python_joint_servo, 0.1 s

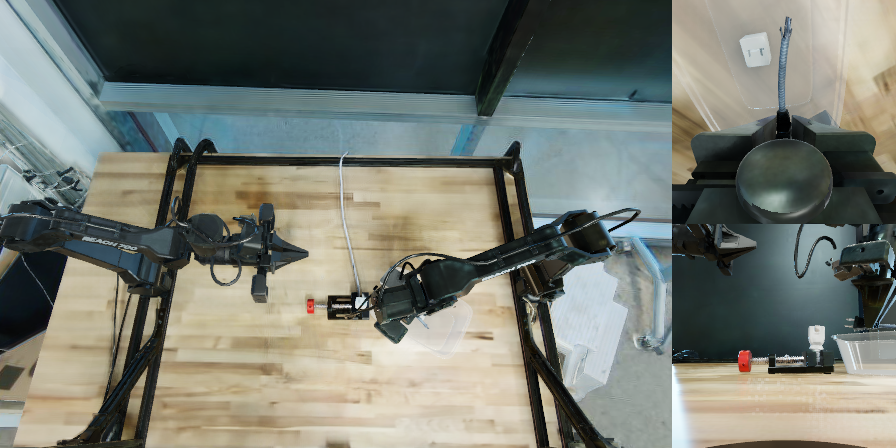R joints 15 99 71 -56 11 53, 326 58 85, 15 -14 -98, 62 78 -2, 14. Camera 472 295 1025, 1 -42 -91, -100 -2 0
arm.servo_j([0.267, 1.735, 1.243, -0.977, 0.185, 0.925])
arm.gripper.move(0.014)

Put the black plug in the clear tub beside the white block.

arm.servo_j([0.239, 1.764, 1.283, -1.042, 0.126, 0.969])
arm.gripper.move(0.000)
